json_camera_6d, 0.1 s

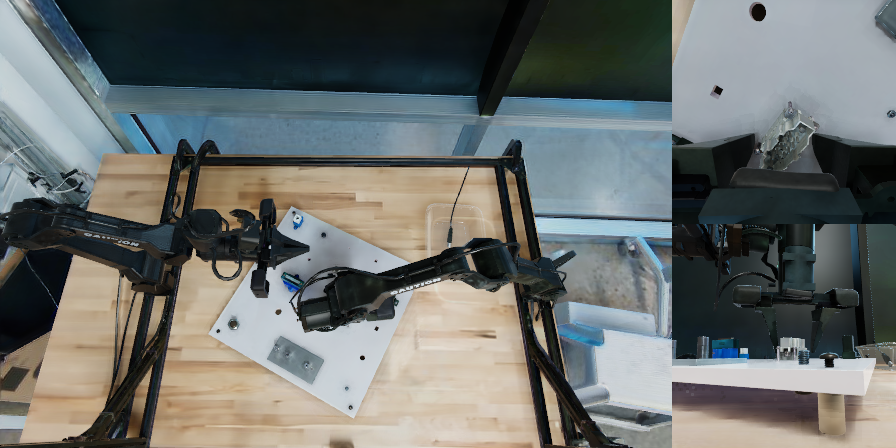R 30 205 988, -1 27 96, -99 10 -4, 55. Camera 1033, -1 -43 -90
{"arm": {"position": [0.030, 0.205, 0.988], "rotation": [0.106, 0.959, -0.263, -0.994, 0.099, -0.042], "gripper": 0.055}}

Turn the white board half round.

{"arm": {"position": [0.027, 0.206, 0.994], "rotation": [0.086, 0.992, -0.092, -0.996, 0.084, -0.033], "gripper": 0.056}}
